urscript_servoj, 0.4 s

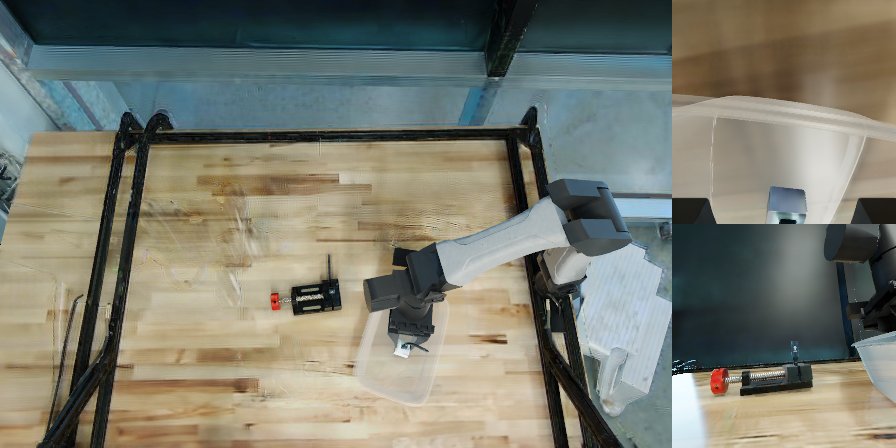R joints 11 101 63 -49 -8 110, 311 126 41, 3 15 -99, -99 16 -1, 26. Camera 444 312 1067, 0 -40 -92, -100 1 0
servoj([0.1912, 1.7656, 1.1040, -0.8525, -0.1364, 1.9238])
rq_move(164)

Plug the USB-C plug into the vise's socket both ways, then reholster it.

servoj([0.2069, 1.7681, 1.1054, -0.8532, -0.1198, 1.9239])
